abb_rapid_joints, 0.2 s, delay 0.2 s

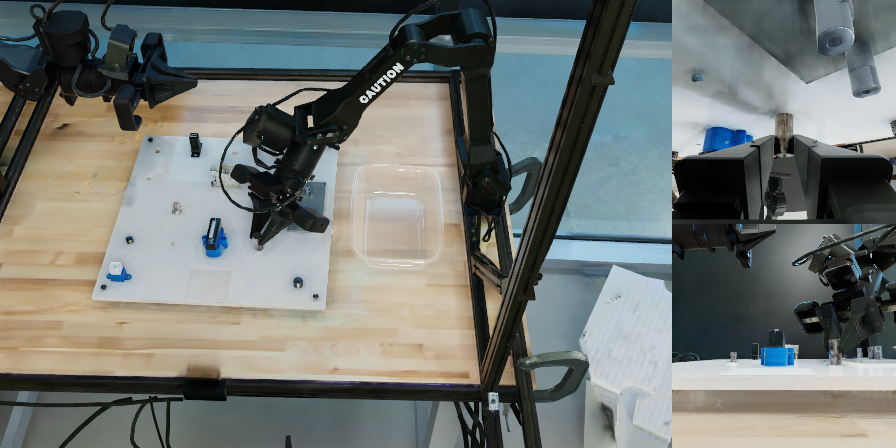R joints 5 101 52 -4 -30 -34, 394 123 55, 46 54 -71, -76 65 0, 16. Camera 237 900 1015, 2 -64 -76, -100 -3 0
MoveAbsJ [5.5,101.4,51.6,-4.3,-29.6,-34.3], vmax, fine, tool0;
g_MoveTo 15.7;

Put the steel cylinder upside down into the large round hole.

MoveAbsJ [5.5,102.7,51.0,-2.6,-29.5,-34.4], vmax, fine, tool0;
g_MoveTo 0.0;
